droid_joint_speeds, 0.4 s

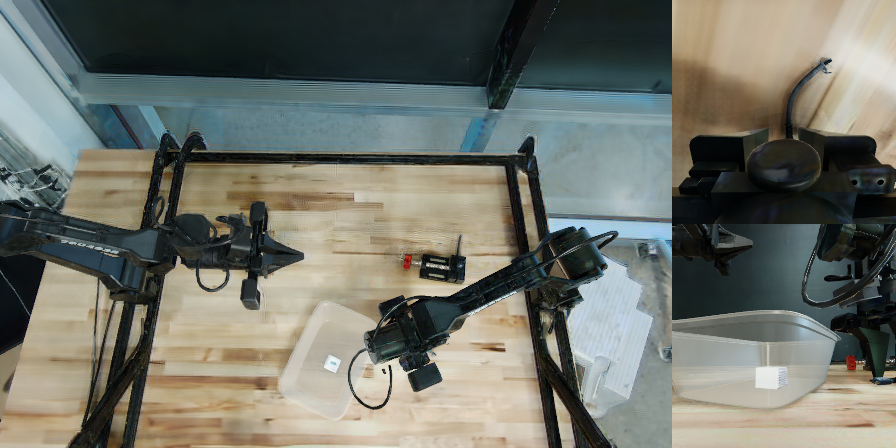R joints 20 109 66 -41 0 -3, 328 119 14, 9 3 -100, -38 92 0, 30. Camera 465 296 1044, 1 -42 -91, -100 -2 0

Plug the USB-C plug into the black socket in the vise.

[-0.01, -0.47, -0.71, 0.88, -0.03, 0.00, 0.62]
